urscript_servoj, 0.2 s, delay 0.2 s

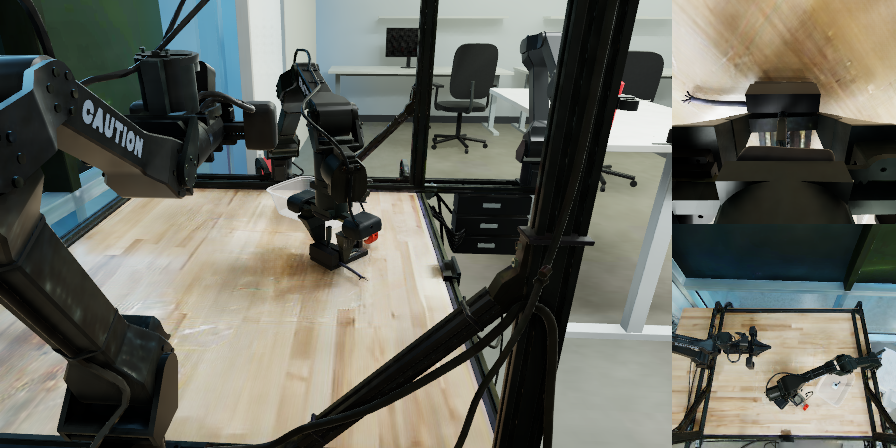R joints 19 144 127 -77 -2 -118, 443 157 27, -7 2 -100, -69 -73 3, 58. Camera 1237 191 414, -92 -3 -39, -4 100 0
servoj([0.3279, 2.5151, 2.2127, -1.3370, -0.0394, -2.0553])
rq_move(68)

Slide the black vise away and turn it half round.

servoj([0.3479, 2.4916, 2.1661, -1.2474, 0.0465, -2.4605])
rq_move(85)
